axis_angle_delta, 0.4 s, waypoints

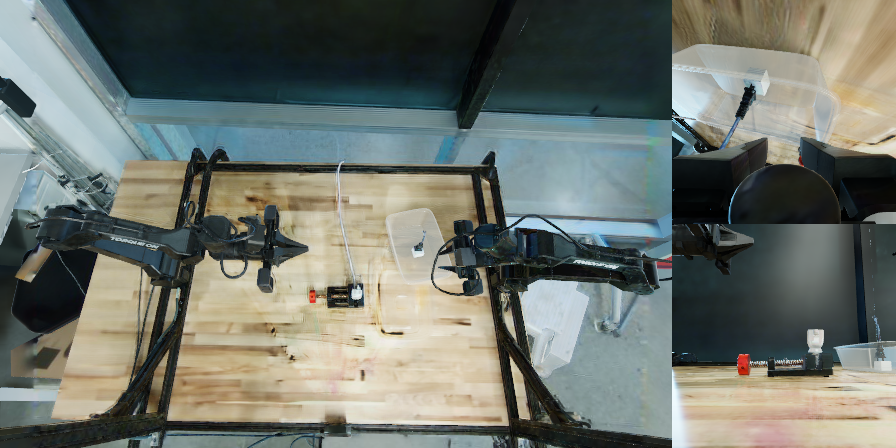R 189 -32 100, 70 -11 -71, -12 96 -26, 29. Camera 470 289 1036, 0 -41 -91, -100 -2 1

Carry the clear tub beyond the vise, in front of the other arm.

position: -0.6 4.5 -1.4; rotation: -0.93 -0.13 0.35 15.6; gripper: 3.6
